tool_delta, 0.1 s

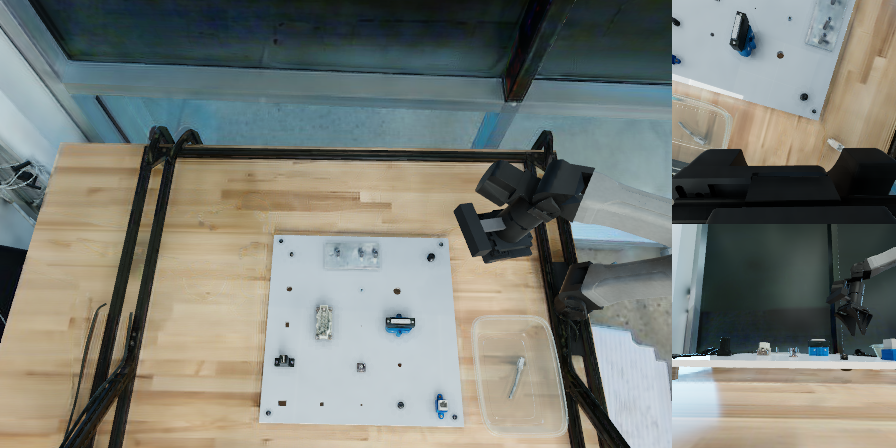R 331 893 369, -24 97 -7, -26 0 97, 45. Camera 1009, 1 91 42, 100 -1 0

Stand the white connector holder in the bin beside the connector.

R502541505494507515499
